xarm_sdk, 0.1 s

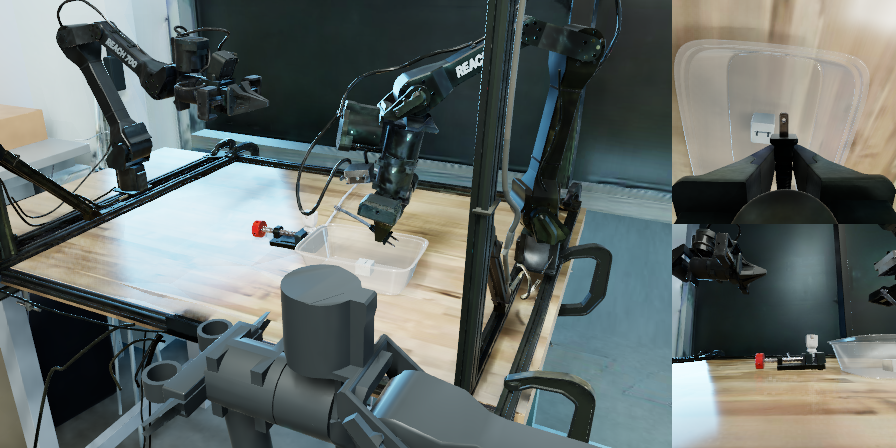R 241 123 93, 19 3 -98, -15 99 0, 13. Camera -102 988 508, 41 -82 -39, -90 -44 -1
arm.set_servo_cartesian([240.6, 123.0, 93.1, 180.0, 11.3, -171.4])
arm.set_gripper_position(137)

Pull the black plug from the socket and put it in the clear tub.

arm.set_servo_cartesian([241.3, 123.4, 69.5, 180.0, 3.3, -171.3])
arm.set_gripper_position(0)
